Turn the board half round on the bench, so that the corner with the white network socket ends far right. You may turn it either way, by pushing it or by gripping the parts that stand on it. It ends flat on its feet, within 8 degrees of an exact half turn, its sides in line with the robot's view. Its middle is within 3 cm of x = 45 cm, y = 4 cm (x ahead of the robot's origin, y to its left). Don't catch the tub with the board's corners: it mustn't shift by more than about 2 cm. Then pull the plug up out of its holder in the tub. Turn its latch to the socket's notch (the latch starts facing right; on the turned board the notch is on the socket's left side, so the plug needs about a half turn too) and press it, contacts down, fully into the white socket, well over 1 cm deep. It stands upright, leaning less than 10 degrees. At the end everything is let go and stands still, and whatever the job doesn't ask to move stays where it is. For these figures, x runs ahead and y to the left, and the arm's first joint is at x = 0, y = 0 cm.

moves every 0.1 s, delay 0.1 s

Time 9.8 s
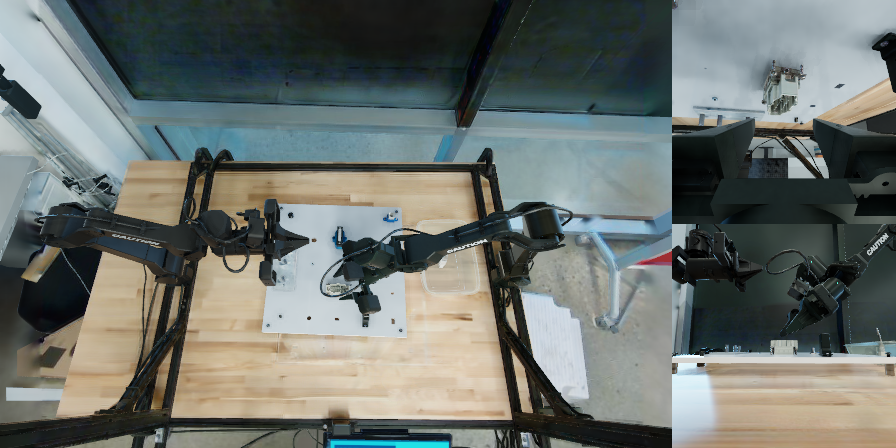C566 R500736309429569484521499402058

R500500501500521499500
R500499501500513500500
R501501500500504500500
hold
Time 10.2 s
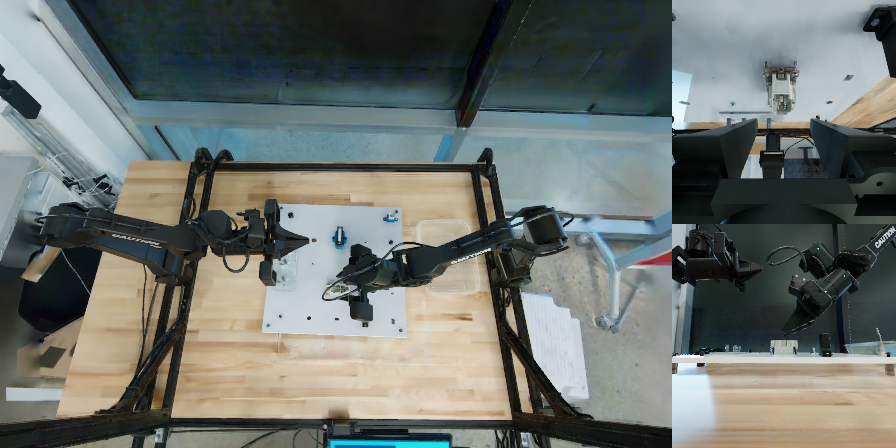C566 R499736309428569501498499400053

hold
hold
hold
R496510500
R492520500500501500500
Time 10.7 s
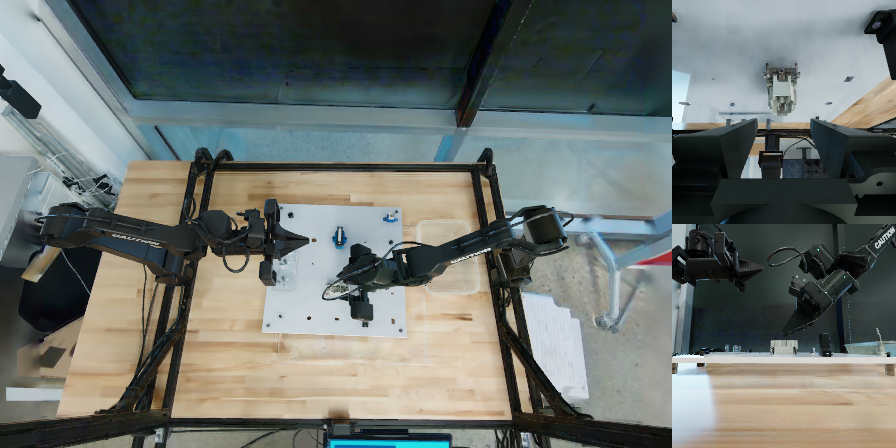C566 R500736309428569500498499400053

R491525500
R490524500500501501500
R494515501
R498506501
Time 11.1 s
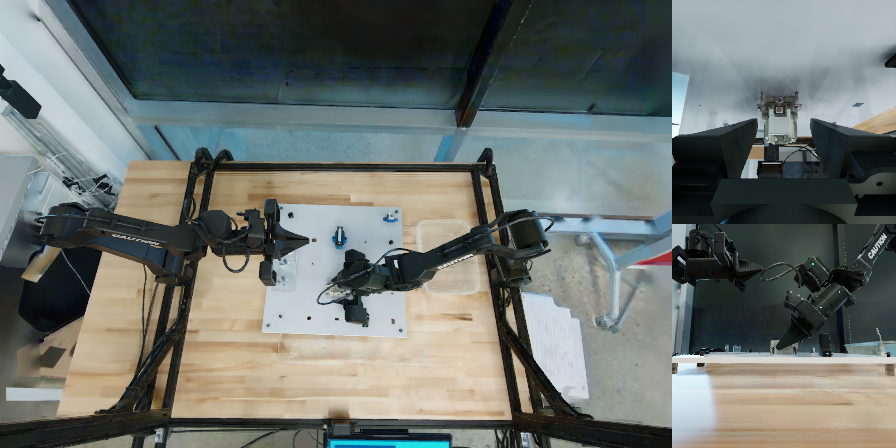C566 R496745309427569500498499400053

R500500500500501500491
R501501500500501499491
R500500500500500500494
hold
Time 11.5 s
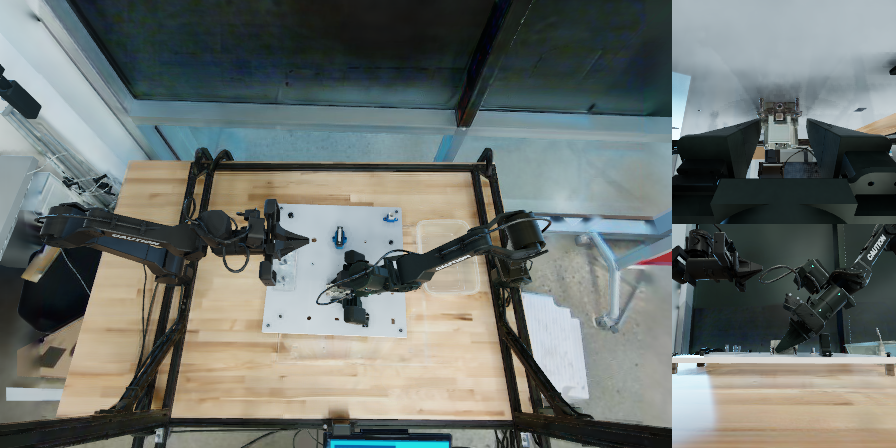C566 R496746309427569501497499400045

hold
hold
R500500500500500500460
R500500500500500500460
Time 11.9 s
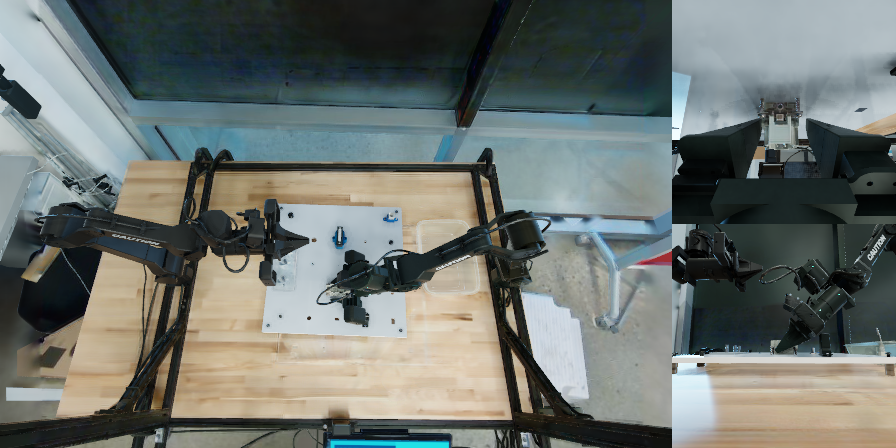C566 R496746310427569502497499400038

R500500500500500500470
R500500499499500500470
R500500499499500500470
R501496497500492500490
R503493494500484500490
R504493490500480500490
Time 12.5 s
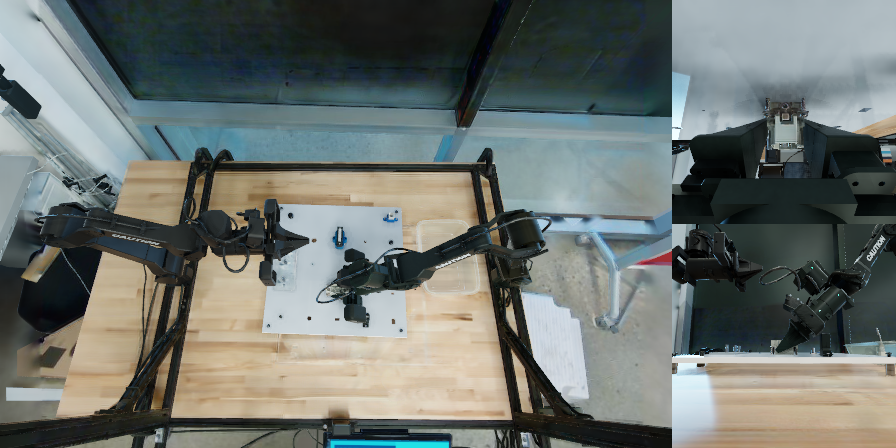C566 R496746310427569501498499400031

R504494487501479501490
R501495486500479501490
R498495486500480501490
R495494486500480502490
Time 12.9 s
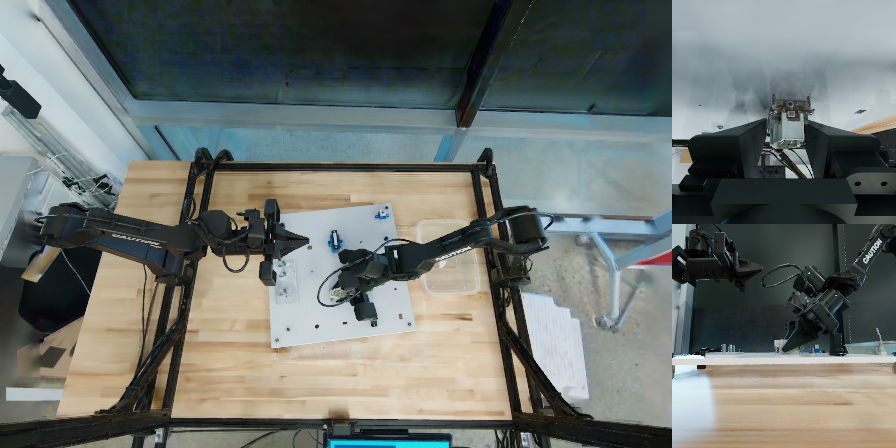C566 R499746306432570479528499404033

R495494487500480502490
R496494488500479502490
R497494488500479502490
R500494489500479502490
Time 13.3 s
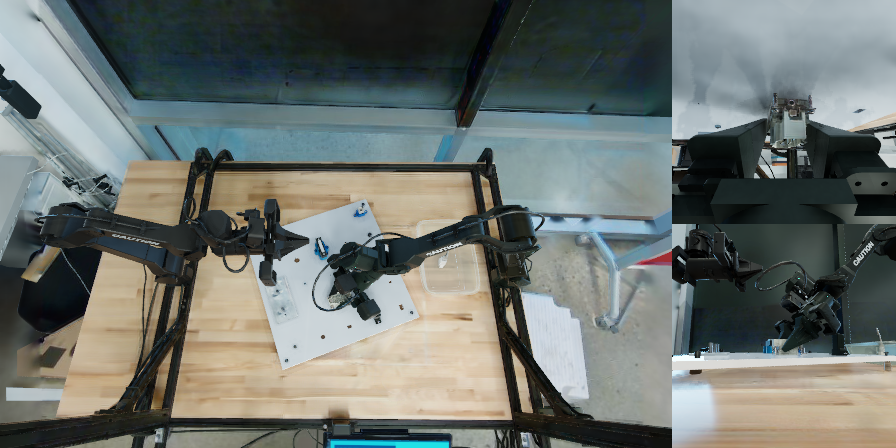C566 R498746301440570461553498415034

R502494490500480501490
R505494495500480501490
R507493501499480502490
R508493505499480502490
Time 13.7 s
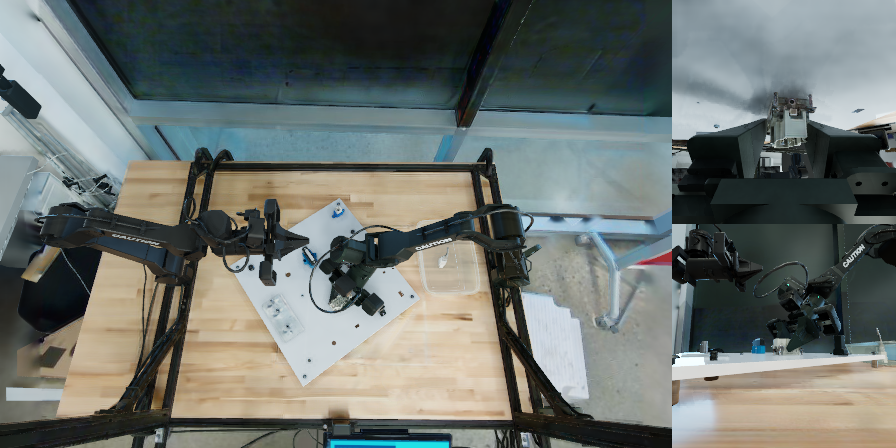C566 R500746298452571448572498430034

R508493506500480502490
R510493507500480502490
R512493508499480502490
R514493508499480502490
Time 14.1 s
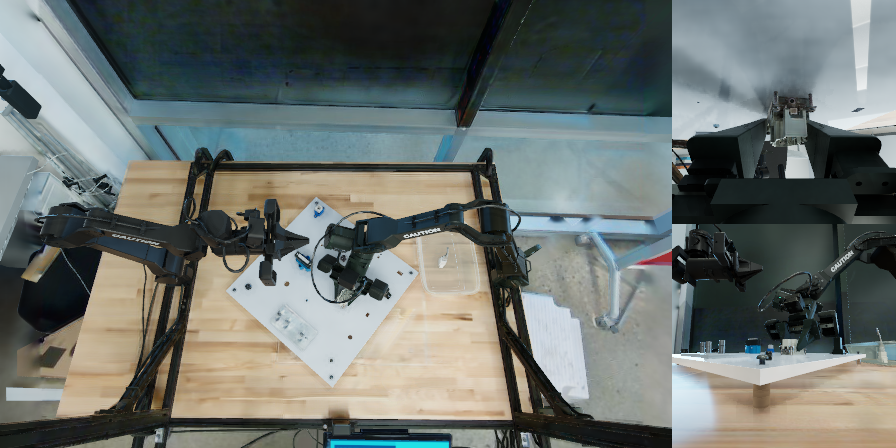C566 R506746302470570436589497455034

R516493508499480502490
R519493506499480502490
R520493506499480502490
R525494504499480502490
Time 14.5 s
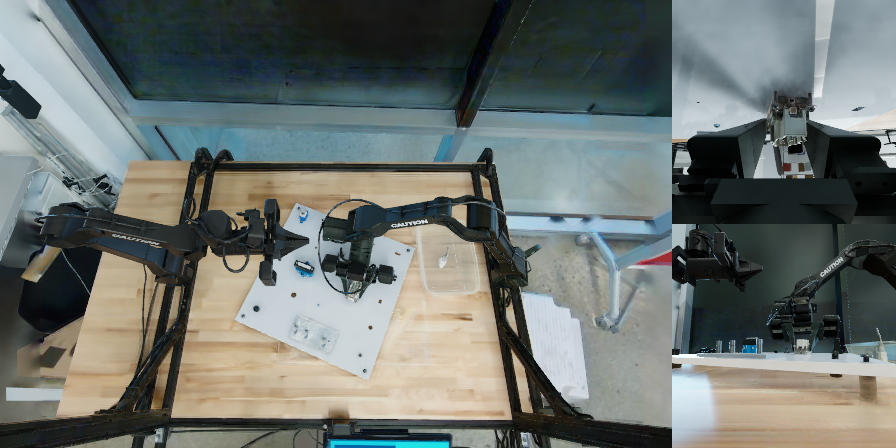C566 R514745306489570429598497482034

R529495503499480502490
R530497504500481502490
R529499505500481501490
R516501502499489501490
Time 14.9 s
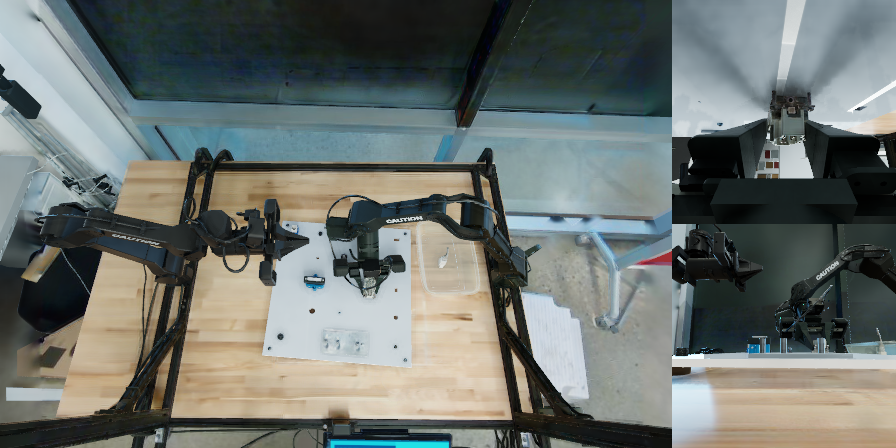C566 R525745308508570429600499510033

R504502500499496501490
R499500499499500501523
R498499500500500501523
R499499499500500501520
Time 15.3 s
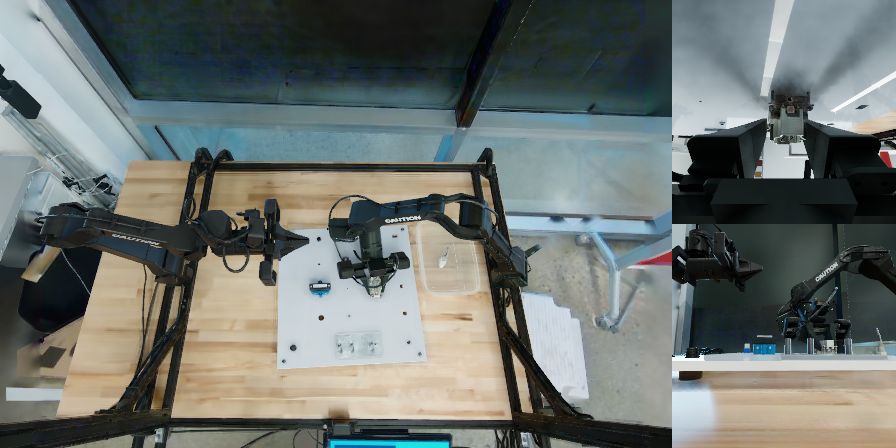C566 R528745308512569428599500516042

hold
hold
hold
hold
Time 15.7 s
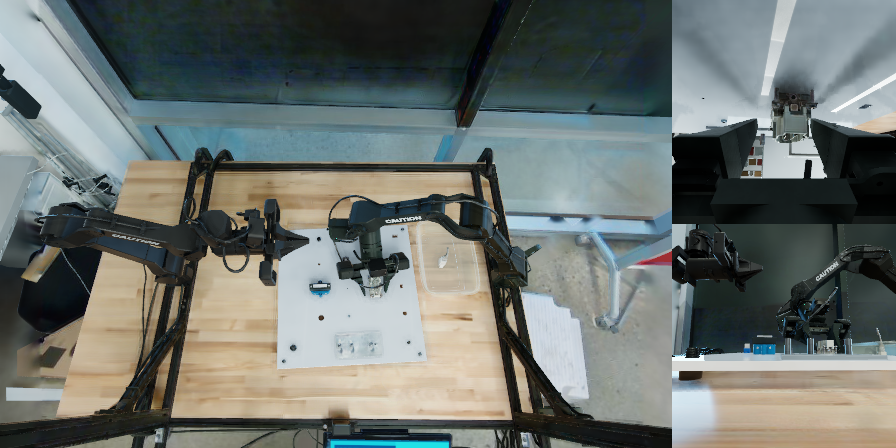C566 R528745308512568428599501517054

R500489503503507496500
R501477505507513493500
R504472507509516490500
R508473507510516490500
R506485504506510494500
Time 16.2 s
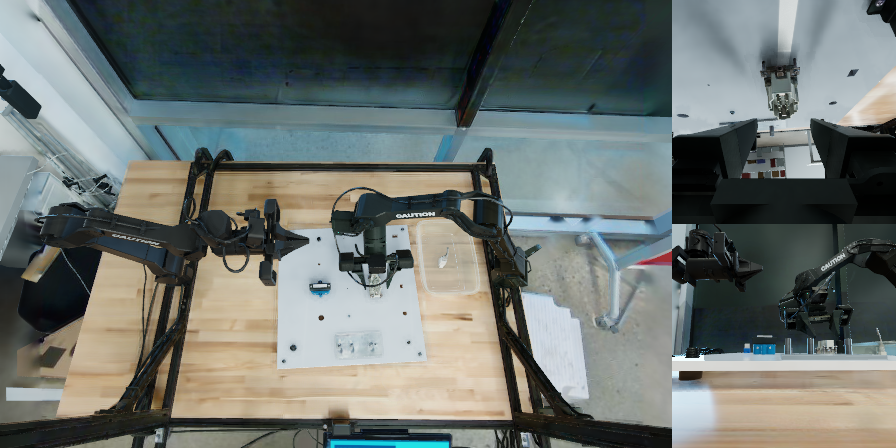C566 R529736310507574433600490500054

R502495501502503498500
hold
hold
hold
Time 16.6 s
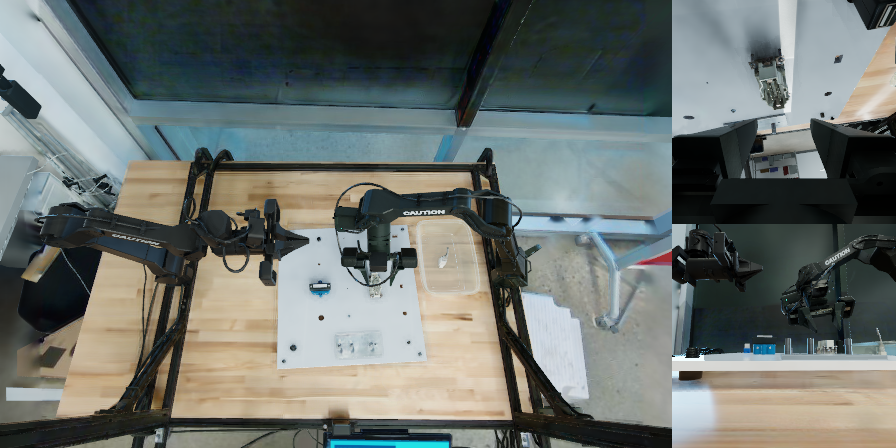C566 R530733310506576436599487494054

hold
R504499503503507496500
R508498507507513493500
R510497508509516491500
R509497508510515491500
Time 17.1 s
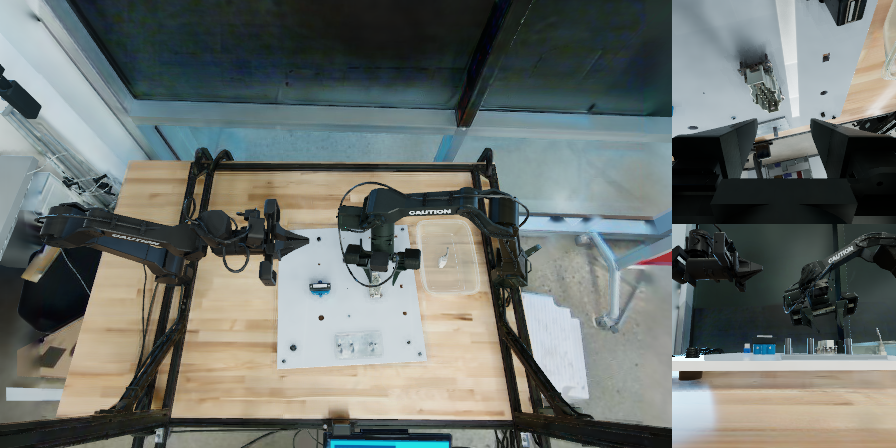C566 R532733312505580440596481482054

R510497508509515491496
R510496508509516491500
R510496508509516491500
R510497508510516491500
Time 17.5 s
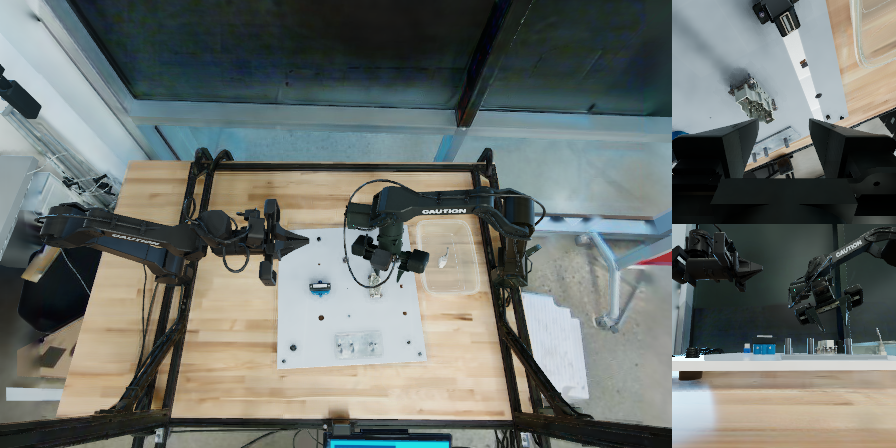C566 R535731314503586449587472459051

R510497508510515491500
R510497508509515491500
R510496508509516491500
R512496508509516490500
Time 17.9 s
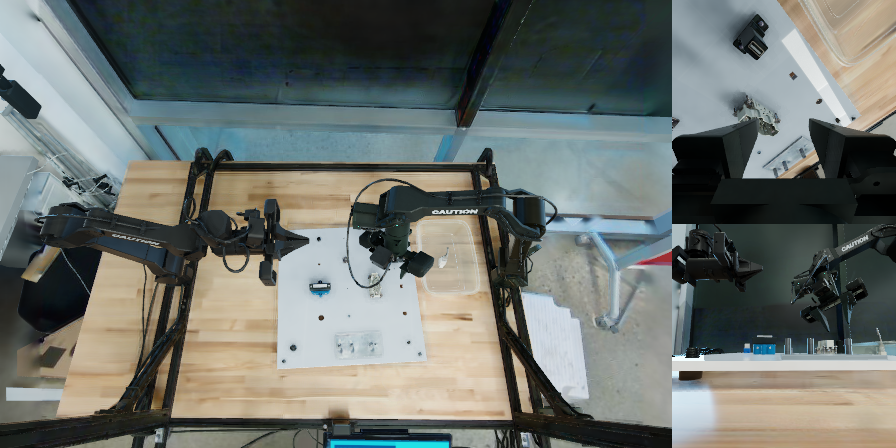C566 R538730317505592460572469438051

R511496508509516491495
R510496509509515491495
R512497509510516491495
R513498509510516491500
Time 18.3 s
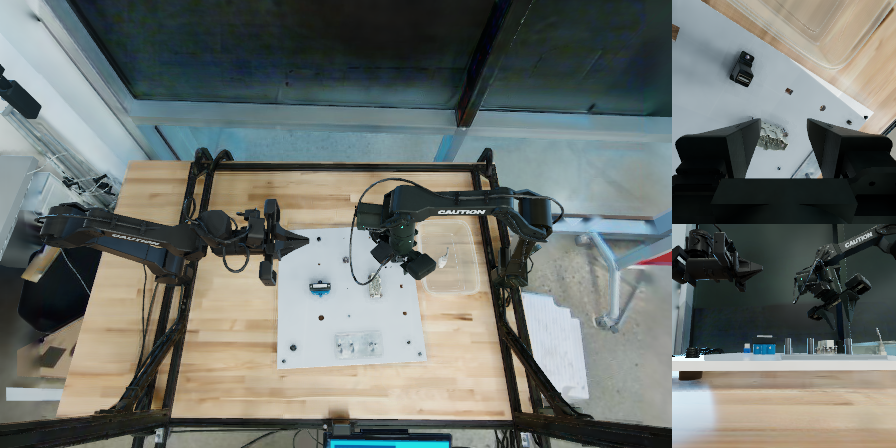C566 R542729321510595470553470420046

R516499510509515491500
R519500510509515491500
R521502511509516490500
R521502512510516491500
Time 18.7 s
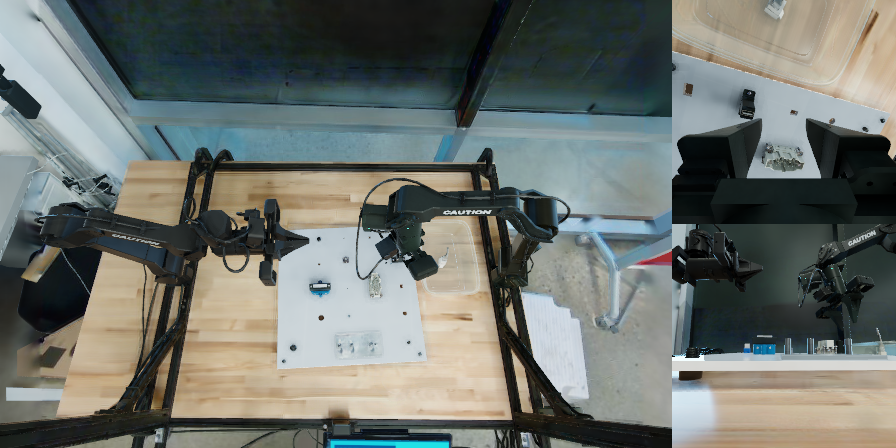C566 R549729324517596480531475408044

R522502511509515491500
R522502511509515491500
R513501507506510494500
R511500506505509495500
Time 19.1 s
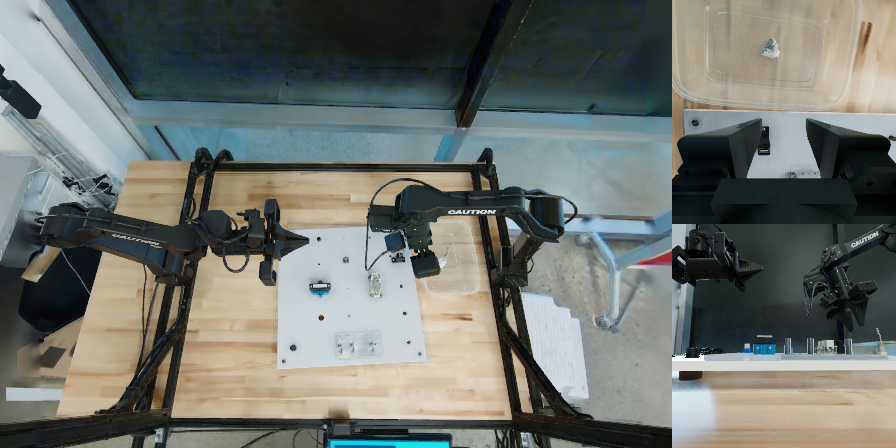C566 R556730328525596486510483402044

R512500507506509495500
R513501507506509495500
R508501504504505497500
R506501503503504497500
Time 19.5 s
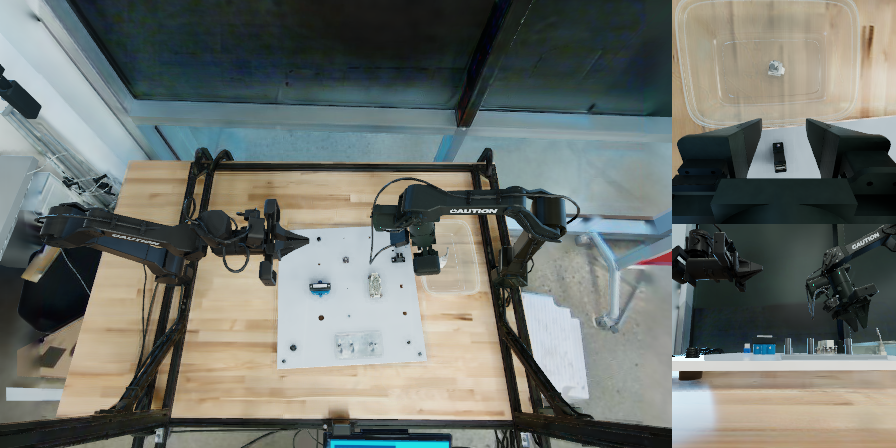C566 R561731331530595491496492400044

R507500504503505497500
R507500504503505497500
R506500503502504498500
R506500503502504498500
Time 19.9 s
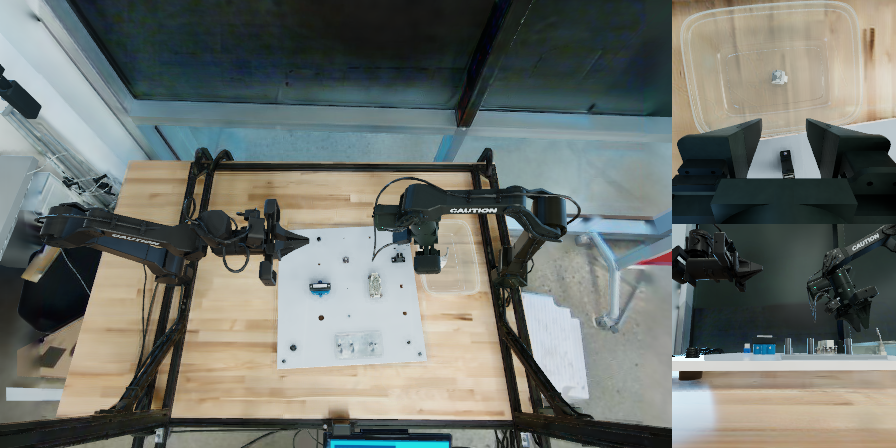C566 R563731332533594492490495401044

R507501503503504497500
R506501503503504497500
R503500501501503499500
hold
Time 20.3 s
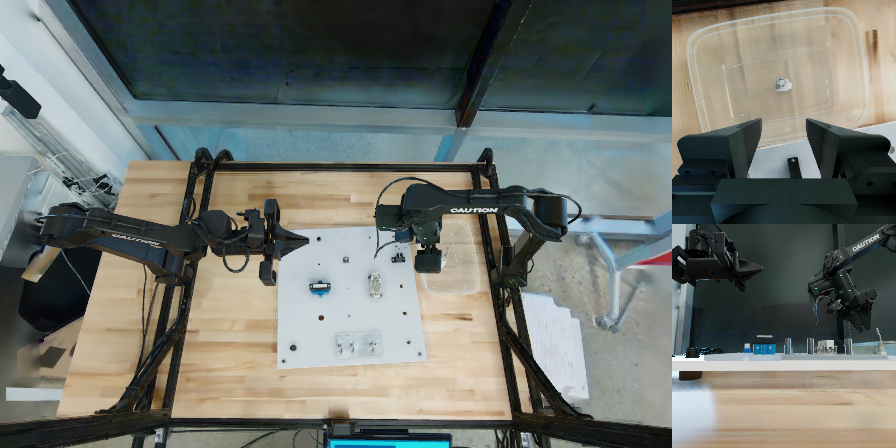C566 R565731334536593493484499401044

hold
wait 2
R509507499500500495491
R517515499499500490491
R521519498499499487490
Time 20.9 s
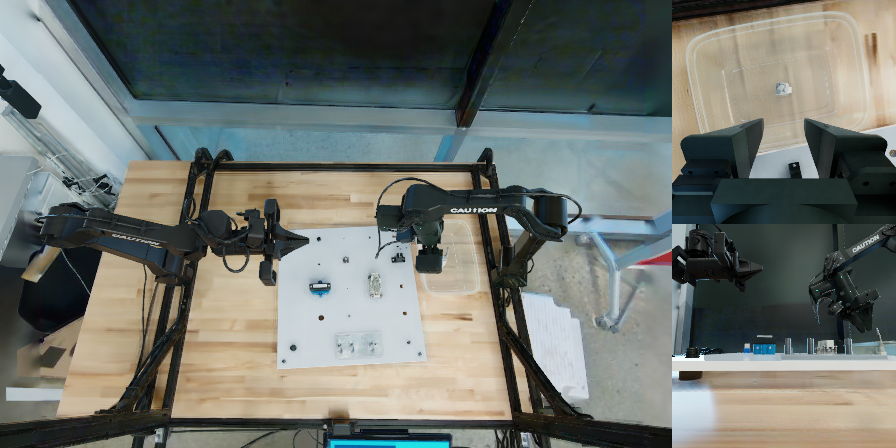C566 R568733333540591492484498401039

R520519498499500488494
R516517498499500491493
R513515499500500493500
R510514499500500496495
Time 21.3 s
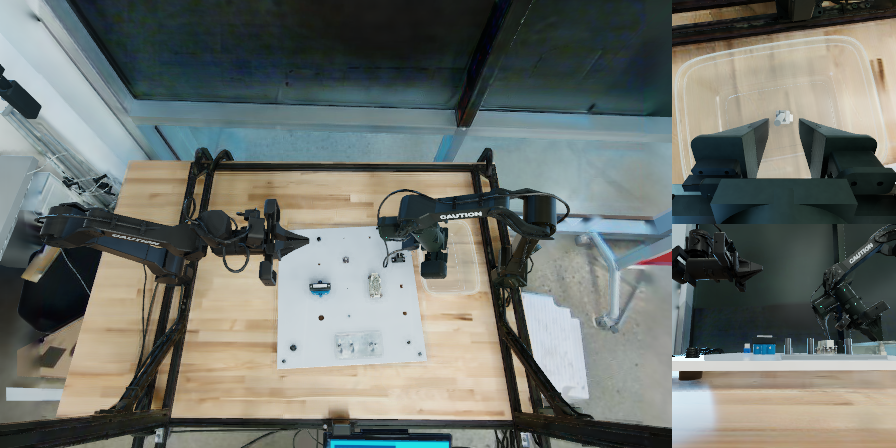C566 R575740332553585490484499401029

R508513499
R504507500500500499474
R501502501500500499475
R499500501500500500488
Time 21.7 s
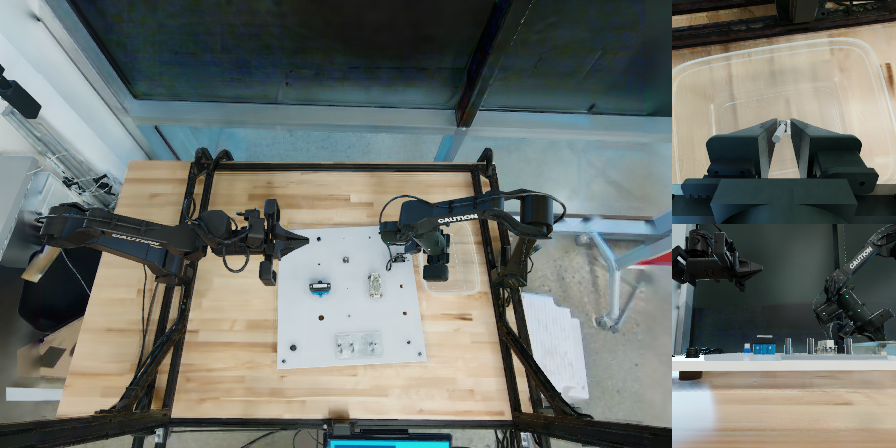C566 R578744332555583491484499401013

R500500500500500500493
R500500500500500500493
R500500500500500500493
R500498500
R500495501
R500492501
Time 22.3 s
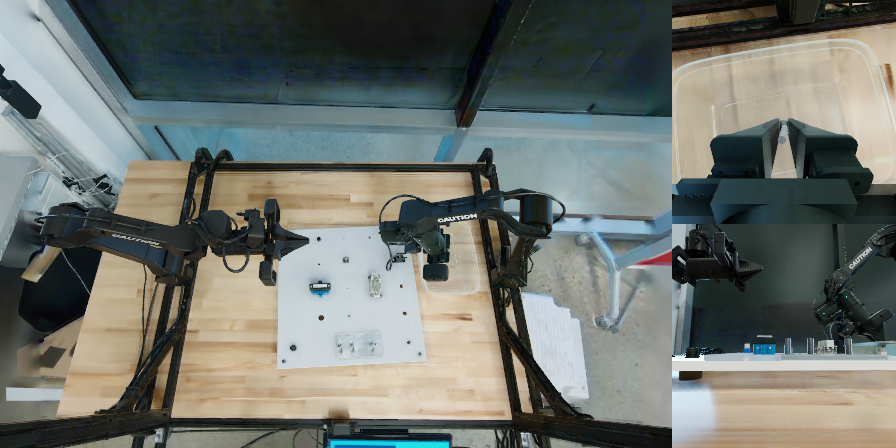C566 R578744332555583490484499401008

R499490500
R499484500501500503493
R499480500501500506493
R498479500502500512493
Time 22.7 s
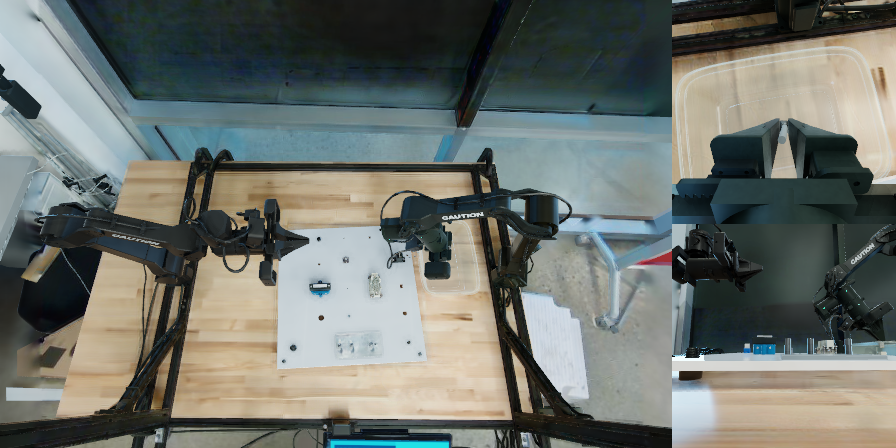C566 R578738332553584491483500401008

R496479499502500516493
R497487500501500510493
R499496500
hold
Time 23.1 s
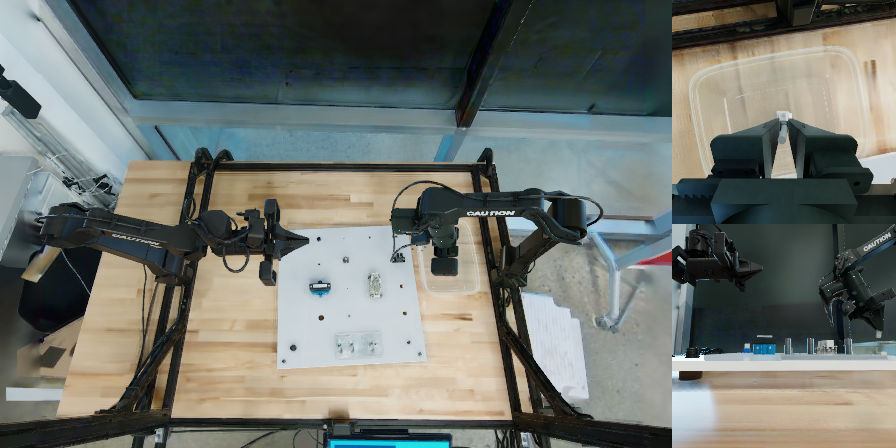C566 R576732332540591493484499401008

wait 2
R497499499501508502493
R494497499501515505493
R491496499502520506493
R490496498502520506493
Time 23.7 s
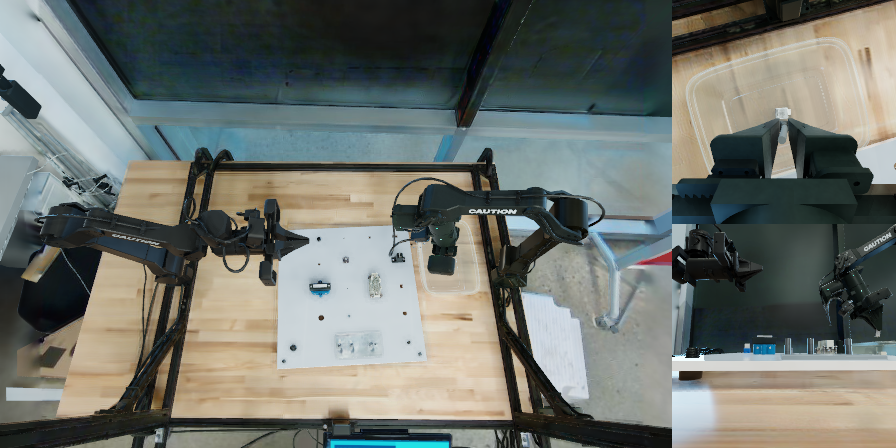C566 R575731332536593489471499404008

R488495498502519506493
R486495498503520506493
R484495499503520505493
R482495499503520505493
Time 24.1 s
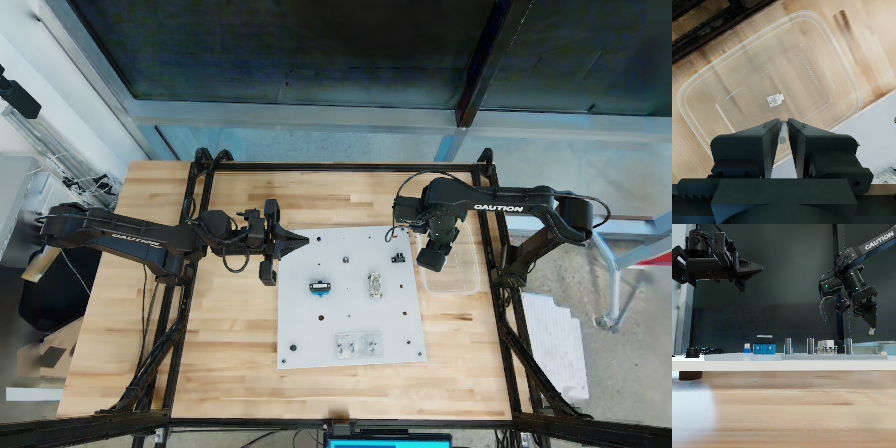C566 R570729331525595484446500416008

R479494499501519503493
R477494499500520500493
R475494500498520498493
R474494501497520498493
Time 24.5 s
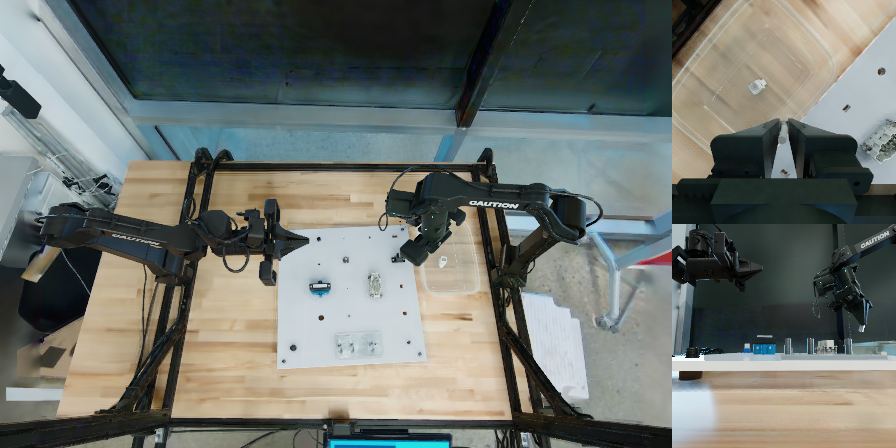C566 R562727332518596480428499431008

R471494501496520498493
R469494502496520498493
R468494502495521498493
R467494502495520498493
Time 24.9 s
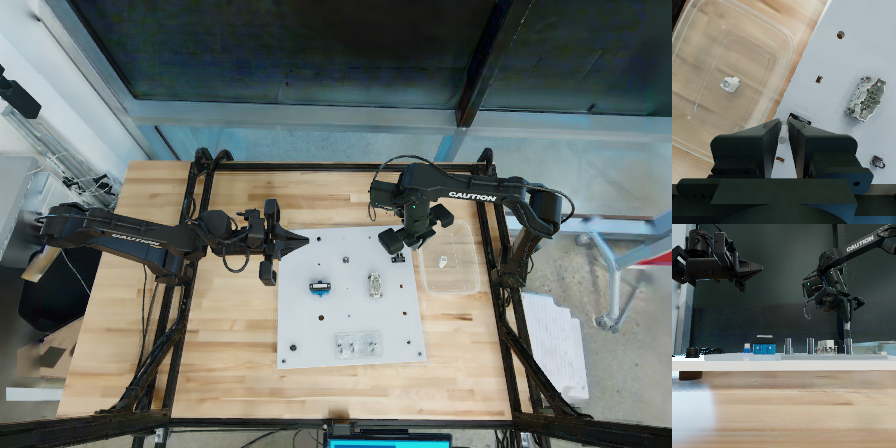C566 R549725333513594469410499457008

R465495503495520499493
R464496504496520499493
R463496504495520499493
R462496504495520499493
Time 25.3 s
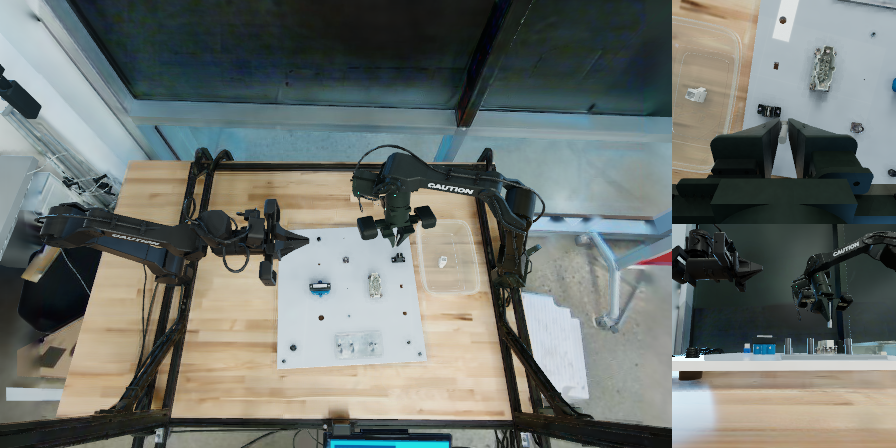C566 R535723335505592461401499484008

R477498502497512500493
R477499502497512500493
R469499503496515500493
R477498503497512500493
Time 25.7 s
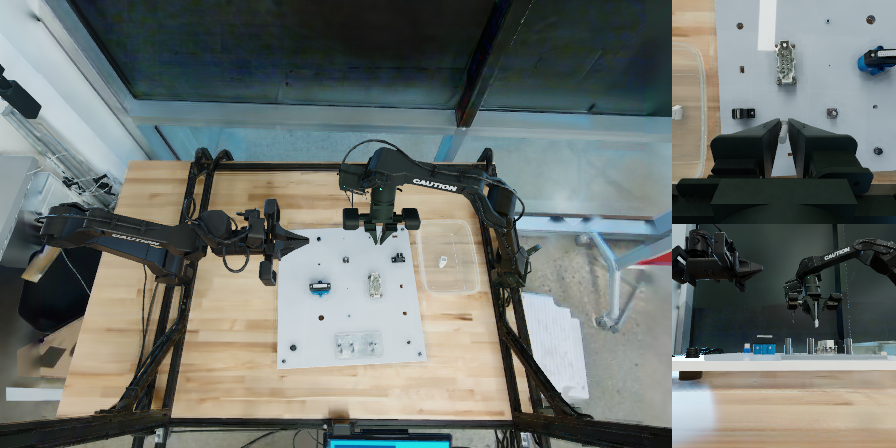C566 R526723336499590456400499500008

R476498504497512501493
R469499504496515501493
R477499503497512501493
R476500503497513501493
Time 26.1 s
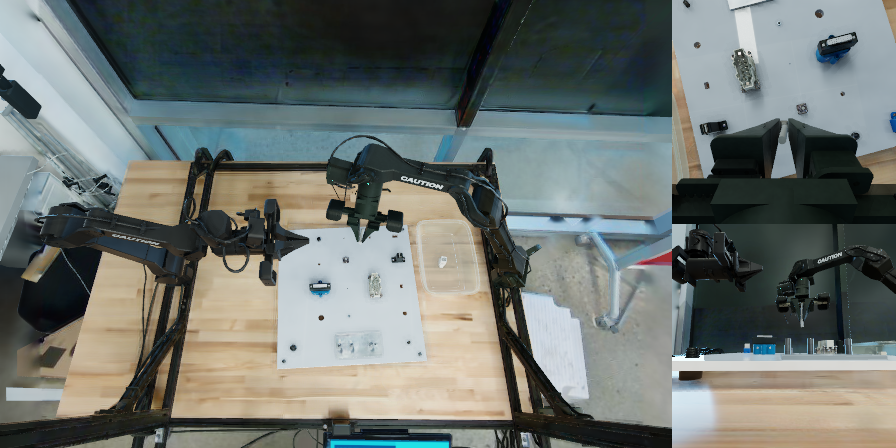C566 R514722338489587453402500521008

R469500505497516502493
R477499503497512501493
R478500503497512501493
R471501505496515503493
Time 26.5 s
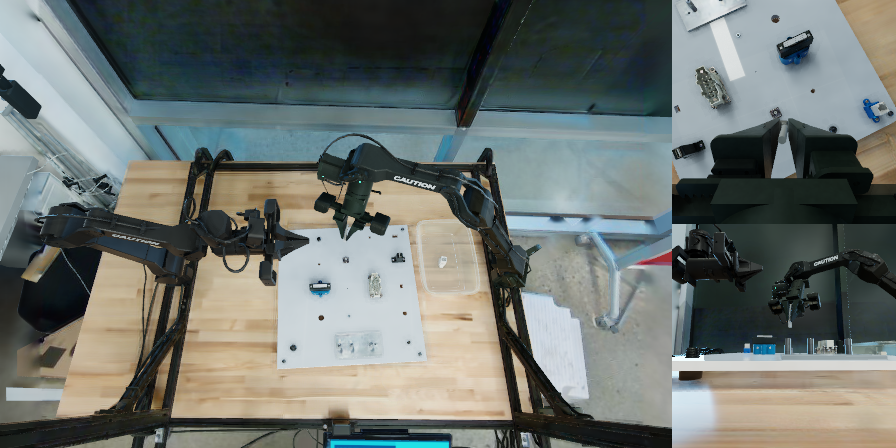C566 R504723340479585452409500541008

R466501506495520504493
R466501506495520504493
R468502506495520503493
R469502506496520502493
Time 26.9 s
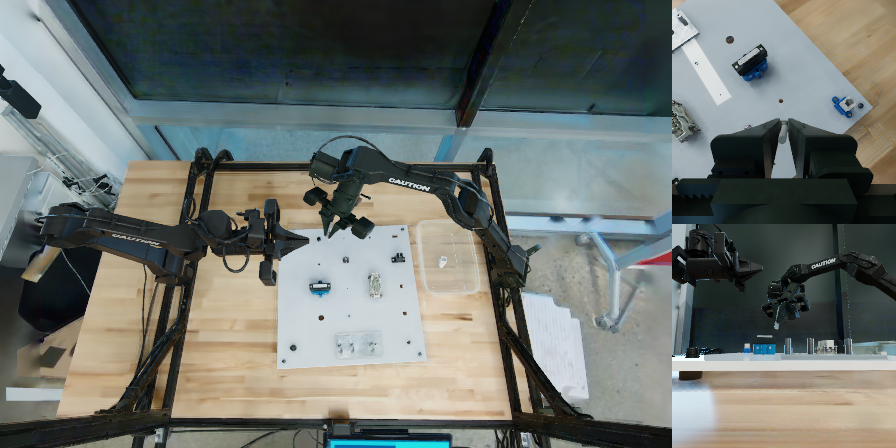C566 R492724342463581455422499563008

R471503506496520502493
R472503506496520502493
R475505505496520501493
R477504506496520501493
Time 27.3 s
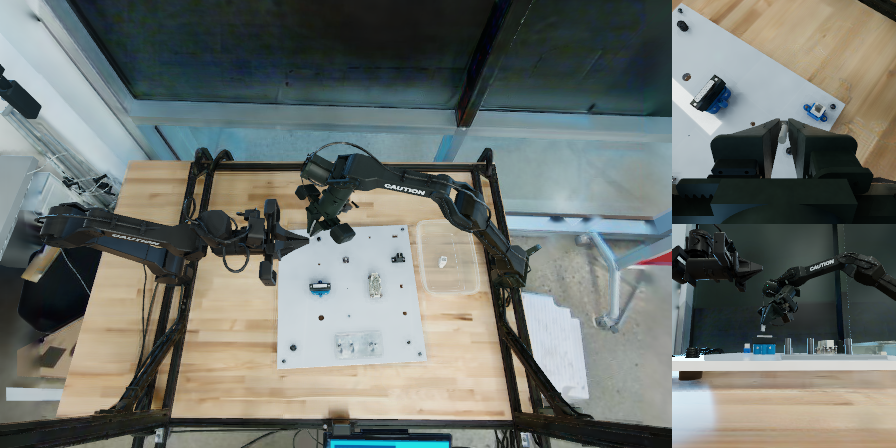C566 R480725345449578463442502582008

R479504506496520501493
R482503506496518501493
R488502504497512501493
R490502502497511501493
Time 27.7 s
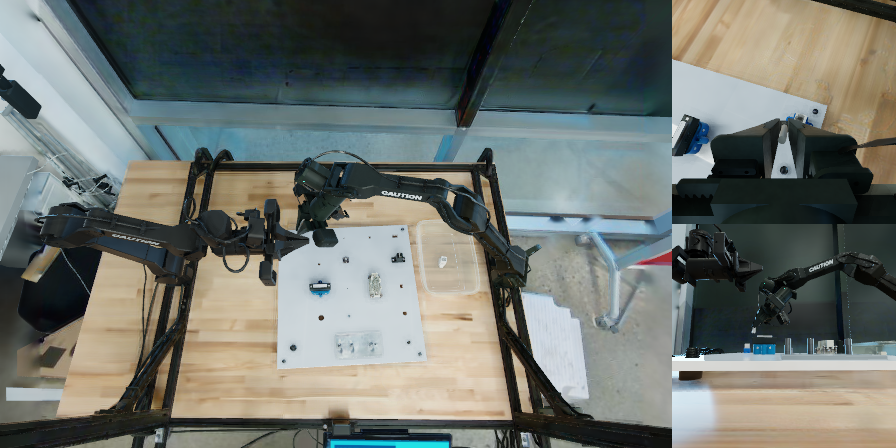C566 R474727347441576472464506593008

R491503503498511500493
R491501503497511500493
R494500502498508501493
R495501502498508501493
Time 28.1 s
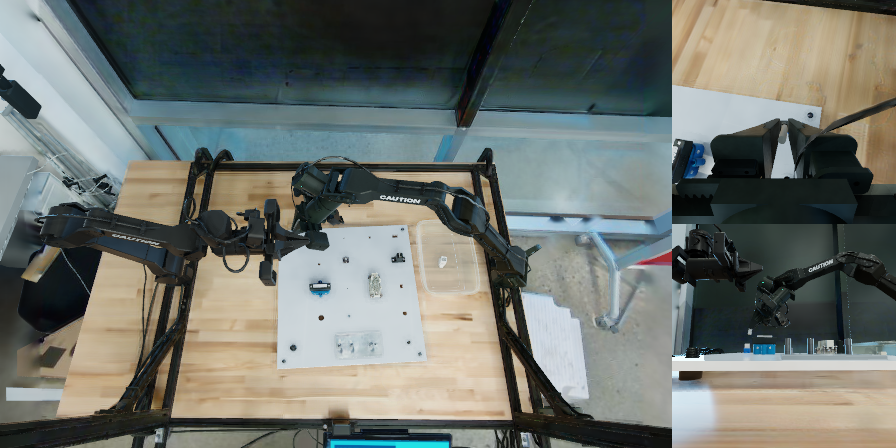C566 R470728348437575479477509597008

R495502502498509500493
R494501502497510500493
R494500502497510500493
R496501502498507500493
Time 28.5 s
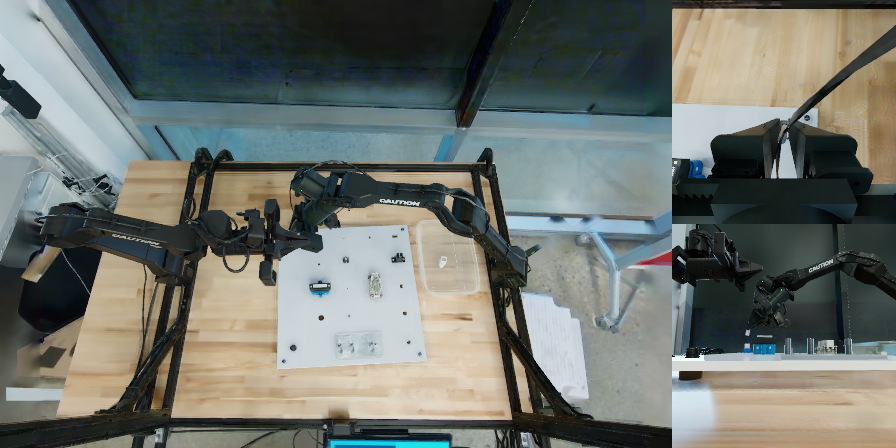C566 R468729349435574485490512599008

R498501500
hold
hold
hold
